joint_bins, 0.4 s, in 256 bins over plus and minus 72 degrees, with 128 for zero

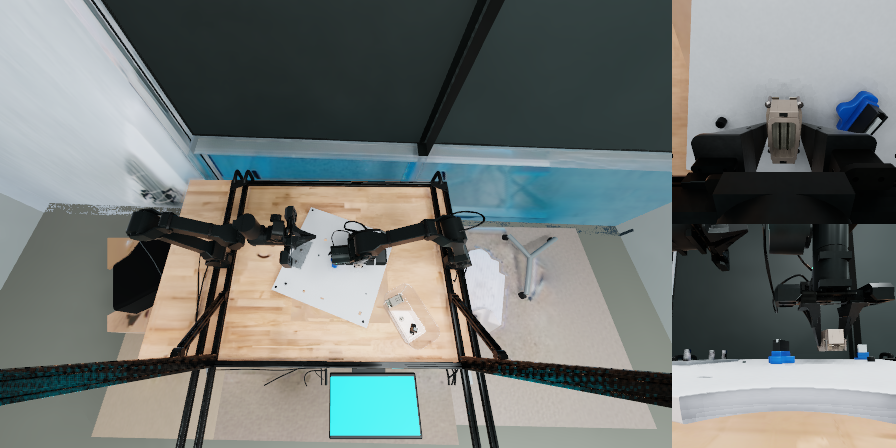R joints 6 117 91 -65 10 96, 383 11 70, 0 -18 -98, 100 1 -1, 33. Camera 467 311 1029, 0 -42 -91, -100 -2 0

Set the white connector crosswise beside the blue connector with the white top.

128 129 124 134 128 128 153
